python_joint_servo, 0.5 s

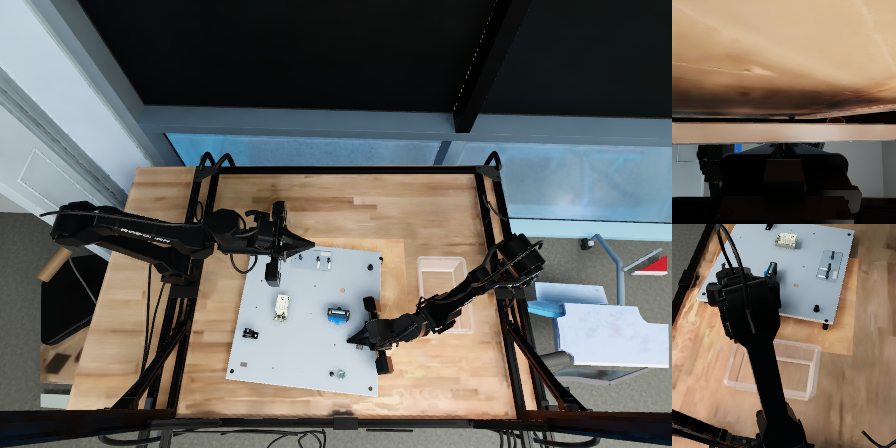R joints 29 117 42 51 17 7, 438 181 43, 90 16 -40, -18 98 -1, 0. Camera 469 334 1036, 1 -44 -90, -100 -2 -1
arm.servo_j([0.499, 2.042, 0.727, 0.887, 0.298, 0.128])
arm.gripper.move(0.000)

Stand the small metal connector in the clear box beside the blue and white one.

arm.servo_j([0.523, 2.058, 0.758, 0.871, 0.307, 0.129])
